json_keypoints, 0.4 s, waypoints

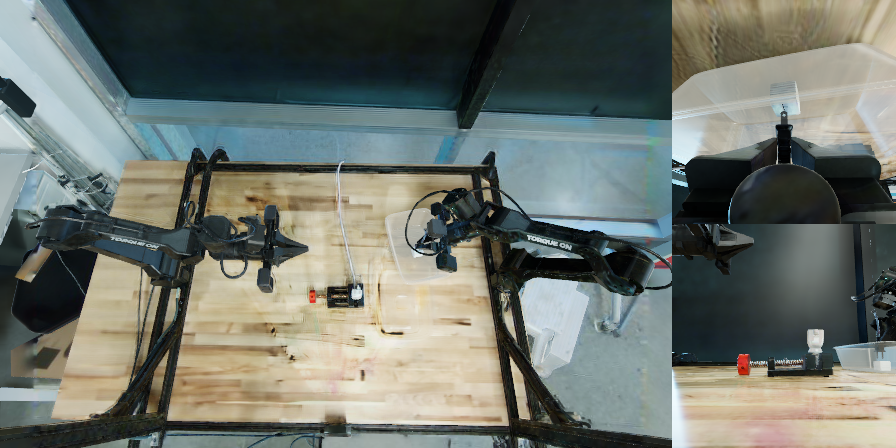R 232 -90 63, 65 1 -76, 0 100 2, 12. Camera 470 289 1036, 0 -41 -91, -100 -2 1
{"arm": {"points": [153.8, -91.8, 154.4, 231.6, -106.4, 62.7, 231.6, -74.3, 63.2]}}

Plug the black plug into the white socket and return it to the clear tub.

{"arm": {"points": [153.3, -90.3, 145.9, 230.4, -100.1, 53.9, 230.3, -80.1, 53.9]}}
